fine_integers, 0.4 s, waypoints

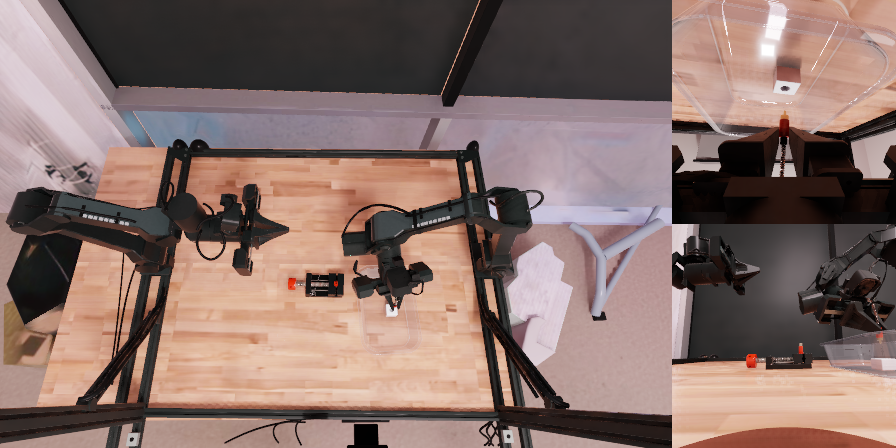R 280 118 78, -18 69 -70, -97 -25 0, 10. Camera 464 319 1017, -4 -41 -91, -100 0 4
27956,11764,7792,-19930,15491,8445,1030

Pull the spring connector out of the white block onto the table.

27967,11767,9485,-19931,15455,8384,0
